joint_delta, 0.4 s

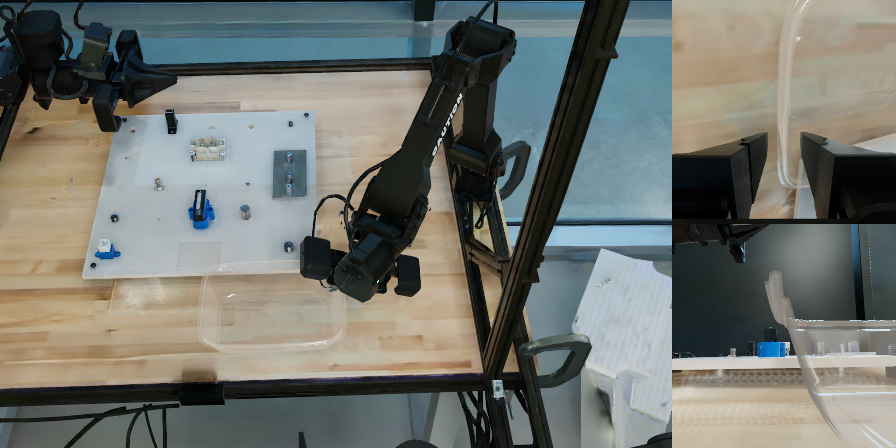R joints 56 102 65 -46 24 144, 245 236 55, 39 -14 -91, 92 4 38, 24. Camera 274 914 1015, -2 -64 -76, -100 3 0

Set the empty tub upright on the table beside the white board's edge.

R520450554385502523501
